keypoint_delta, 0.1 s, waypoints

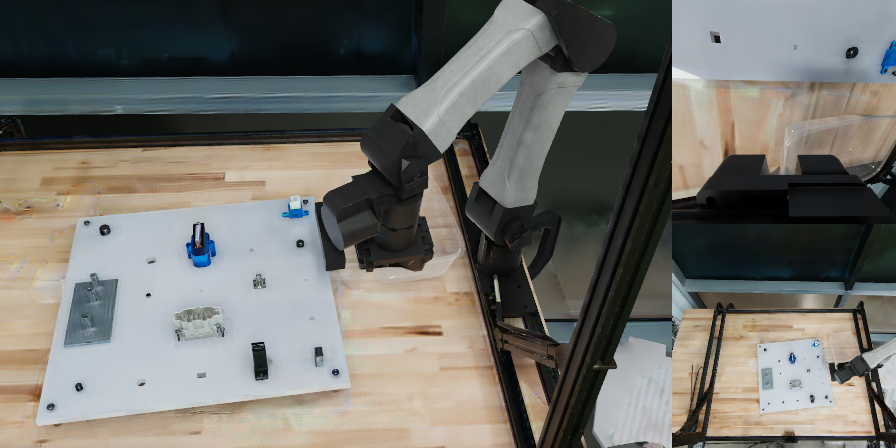R 115 706 727, -2 96 27, -17 -27 95, 6. Camera 762, 0 66 76, 100 0 0

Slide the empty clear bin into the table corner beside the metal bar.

R498495451499500499503504488
